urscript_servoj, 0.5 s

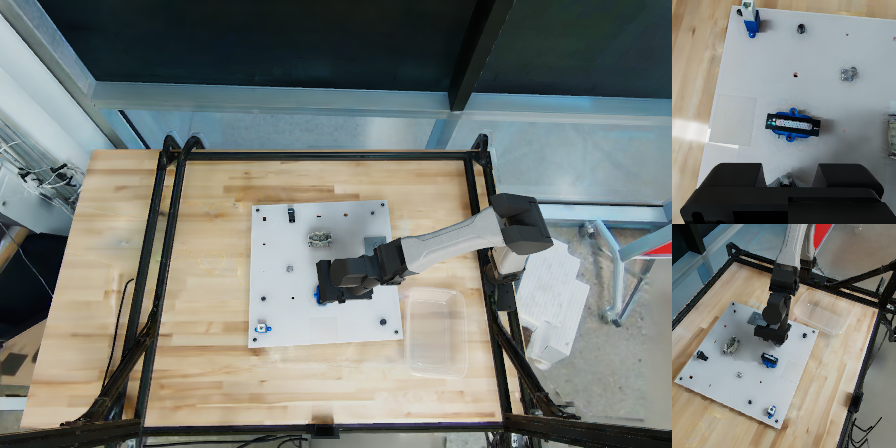R joints 8 105 69 -27 0 0, 389 55 47, 45 6 -89, 14 -99 0, 13. Camera 453 288 1052, -2 -39 -92, -100 2 2
servoj([0.1427, 1.8294, 1.1987, -0.4656, 0.0028, -0.0011])
rq_move(209)

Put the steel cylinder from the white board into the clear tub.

servoj([0.1436, 1.7701, 1.3363, -0.6639, 0.0033, -0.0014])
rq_move(255)
